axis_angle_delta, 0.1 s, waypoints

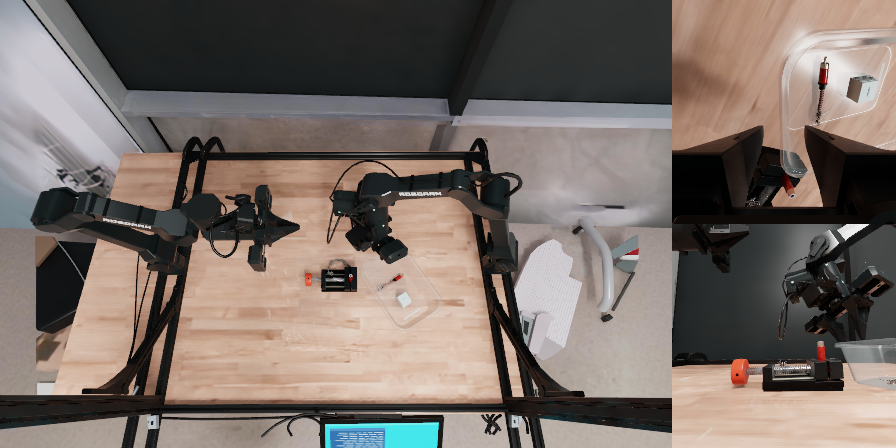R 335 -12 71, -11 36 -93, -48 80 36, 34. Camera 452 344 1028, 0 -42 -91, -100 -1 0

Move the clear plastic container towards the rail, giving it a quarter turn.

position: -0.1 0.6 -1.6; rotation: -0.91 -0.30 -0.28 0.7; gripper: 3.5
